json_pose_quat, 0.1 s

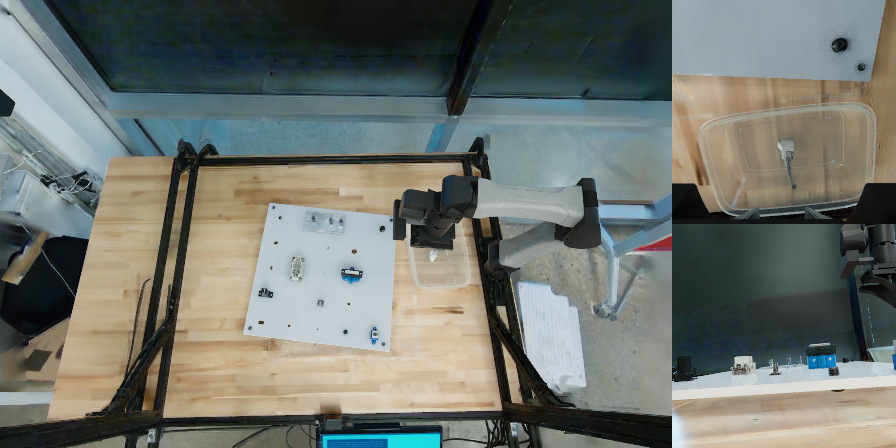R 178 -38 149, 4 0 -100, -9 -100 0, 39. Camera 456 296 1066, -1 -39 -92, -100 1 1
{"arm": {"position": [0.178, -0.038, 0.149], "rotation": [0.001, 0.999, -0.046, 0.018], "gripper": 0.039}}

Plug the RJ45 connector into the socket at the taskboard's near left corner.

{"arm": {"position": [0.167, -0.037, 0.144], "rotation": [-0.002, 0.999, -0.043, -0.009]}}
